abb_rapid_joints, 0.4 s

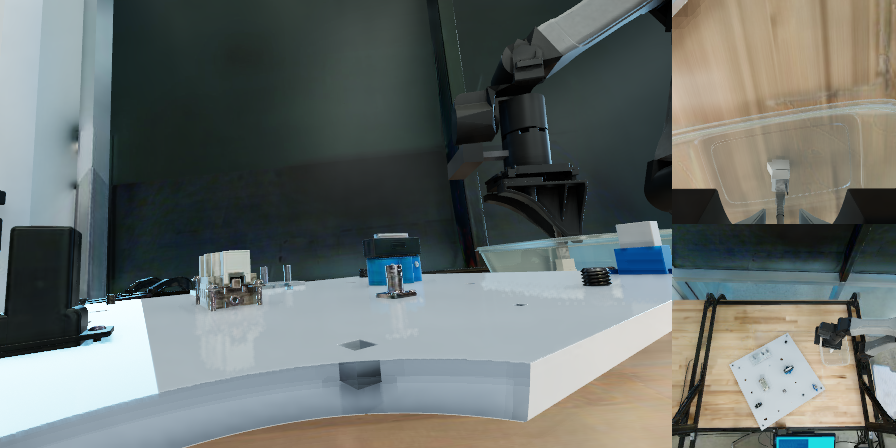R joints -15 74 47 -60 0 -6, 155 -46 68, 5 -1 -100, -14 -99 1, 28. Camera 477 367 50, -2 -99 13, -100 1 -7
MoveAbsJ [-14.6,73.9,47.0,-60.0,0.1,-6.4], vmax, fine, tool0;
g_MoveTo 28.4;

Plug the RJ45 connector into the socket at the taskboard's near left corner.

MoveAbsJ [-14.5,75.3,46.9,-56.9,-0.7,-5.6], vmax, fine, tool0;
